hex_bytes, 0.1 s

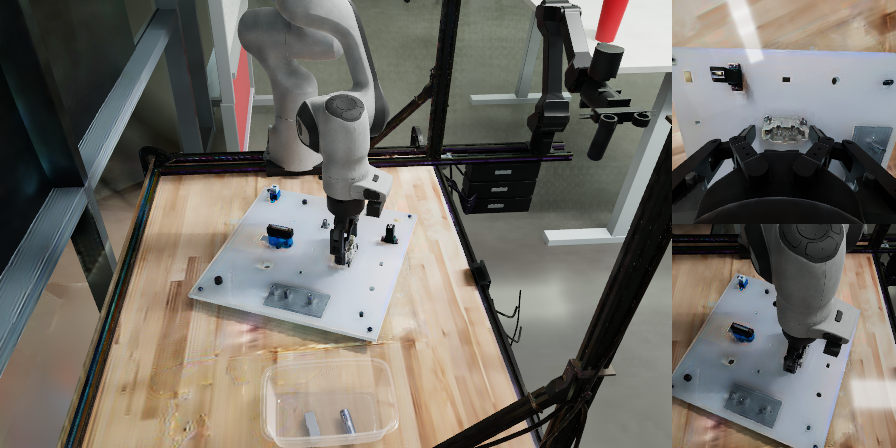R 20 790 898, 2 100 1, -29 2 -96, 82. Camera 845, 0 63 78, 100 0 0

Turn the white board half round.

7FE7FF7FC7F57FD807242
